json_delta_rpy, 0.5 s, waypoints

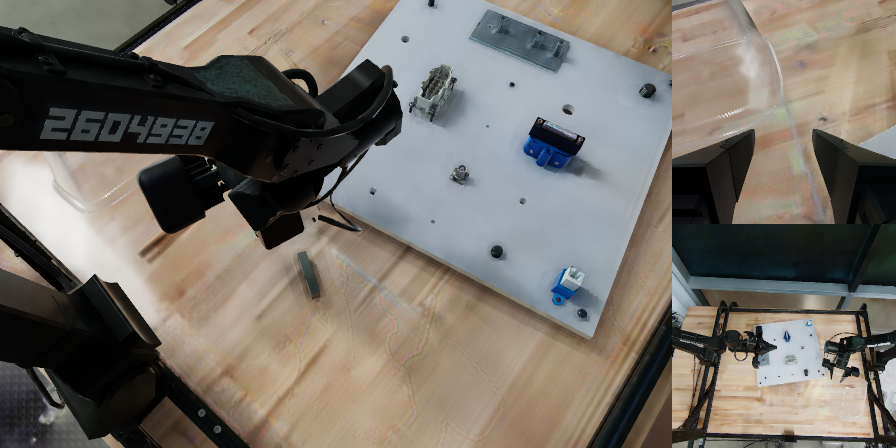R 225 92 81, 16 69 -71, 96 -28 -6, 44. Camera 53 -202 551, 35 29 -89, 65 -76 1

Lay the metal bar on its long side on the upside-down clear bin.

{"arm": {"position": {"x": -17.9, "y": -61.0, "z": 6.2}, "rotation": {"roll": -11.5, "pitch": 8.0, "yaw": -4.9}, "grip": 0.57}}
